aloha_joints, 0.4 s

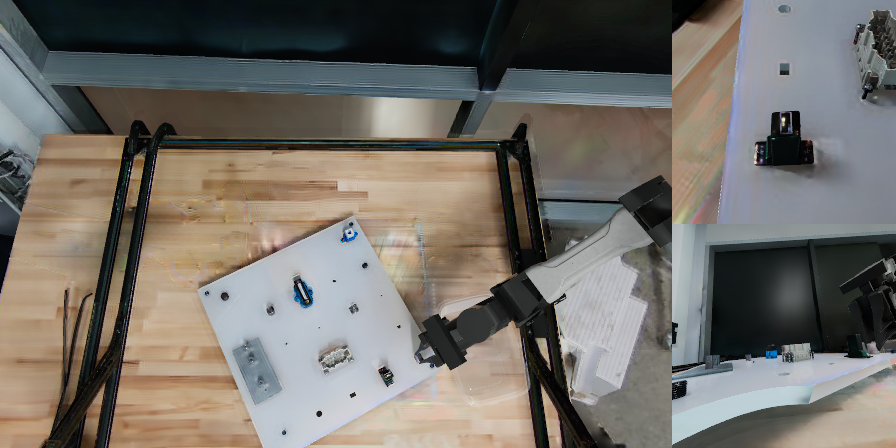R joints 30 66 22 6 2 1, 258 145 51, 70 37 -61, 47 -88 -1, 13. Camera 452 269 1052, -2 -38 -93, -100 0 2
[0.524, 1.146, 0.383, 0.108, 0.028, 0.024, 0.18]

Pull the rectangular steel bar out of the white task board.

[0.524, 0.995, 0.376, 0.054, 0.026, 0.024, 0.00]
